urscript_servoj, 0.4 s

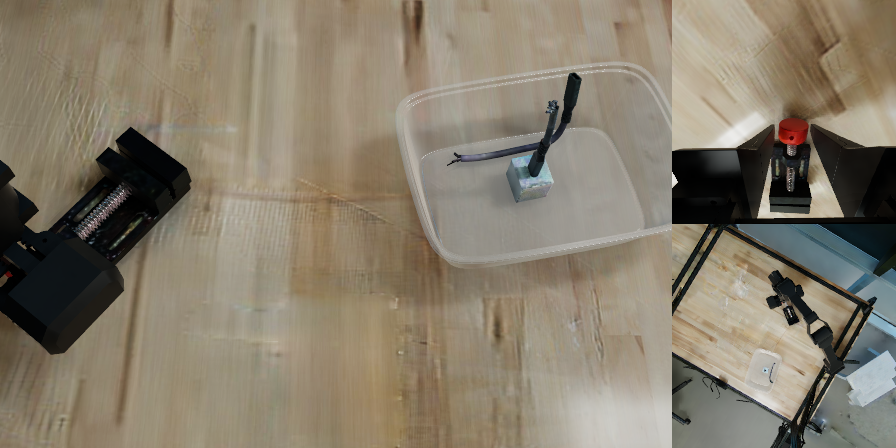R joints -25 128 101 -63 -1 12, 389 -179 30, 1 2 -100, -60 -80 -2, 42. Camera 615 33 552, -46 1 -89, 0 100 2
servoj([-0.4409, 2.2348, 1.7633, -1.0962, -0.0244, 0.2066])
rq_move(131)

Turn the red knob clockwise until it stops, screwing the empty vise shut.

servoj([-0.5779, 2.2096, 1.6781, -1.0201, -0.3567, 0.0666])
rq_move(130)
